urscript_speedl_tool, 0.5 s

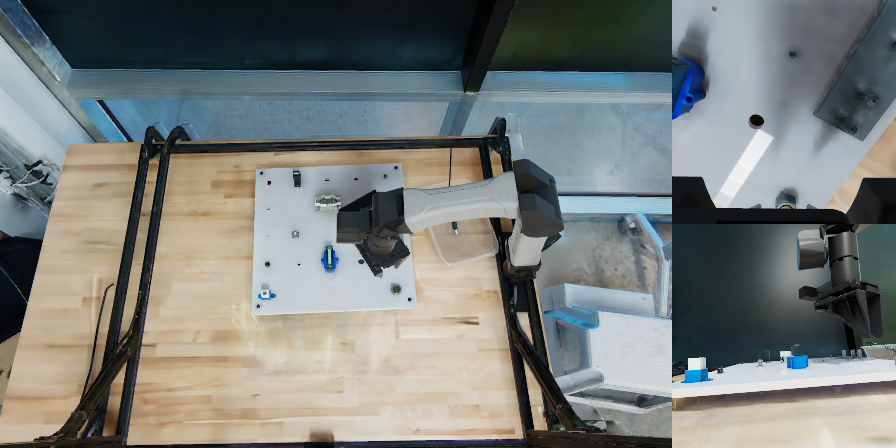R 106 984 303, -1 100 5, 86 -2 51, 39. Camera 1069, -1 92 39, 100 1 0

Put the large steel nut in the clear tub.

speedl(in_tool([-0.032, 0.002, 0.011, 0.02, -0.05, -0.07]), a=5)
rq_move(122)
